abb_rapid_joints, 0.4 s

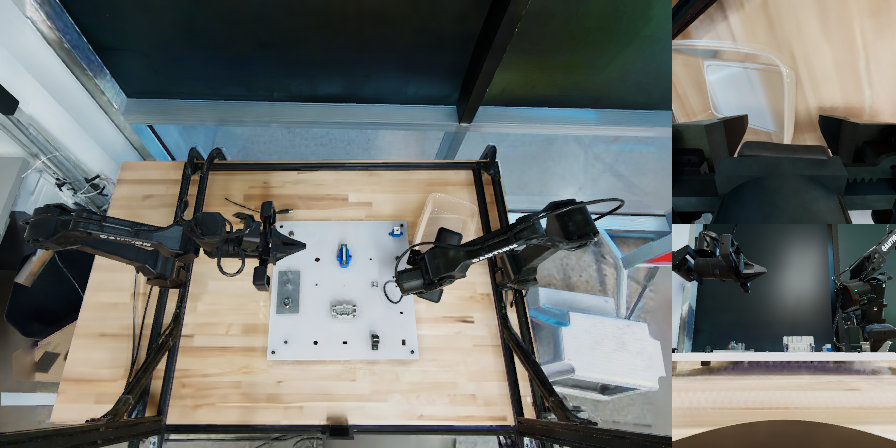R joints 9 91 47 -61 25 34, 192 -45 51, -19 -45 -87, 32 81 -49, 72. Camera 464 279 1022, 0 -41 -91, -100 1 -1
MoveAbsJ [8.6,91.2,47.2,-61.2,25.5,33.8], vmax, fine, tool0;
g_MoveTo 71.6;

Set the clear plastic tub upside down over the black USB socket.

MoveAbsJ [7.9,91.6,46.2,-59.6,25.7,33.1], vmax, fine, tool0;
g_MoveTo 30.6;
